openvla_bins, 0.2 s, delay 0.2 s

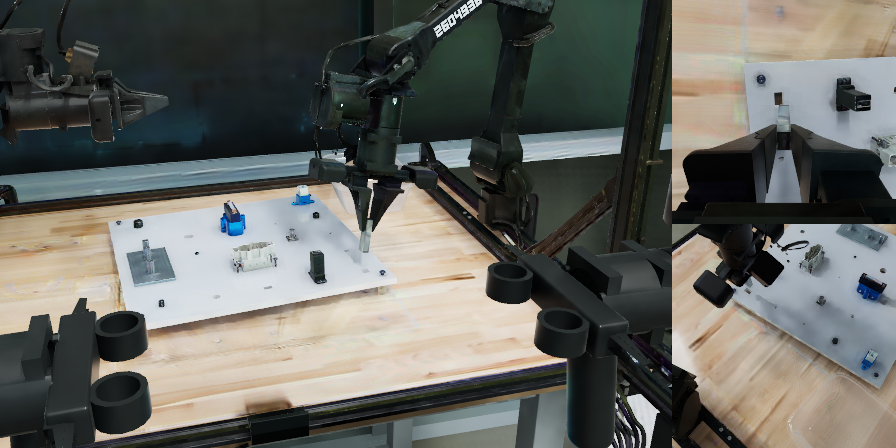R 46 0 1079, -12 97 20, -94 -5 -35, 10. Camera 523, -1 -92 -39

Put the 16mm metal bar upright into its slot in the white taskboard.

128 131 128 127 128 128 0
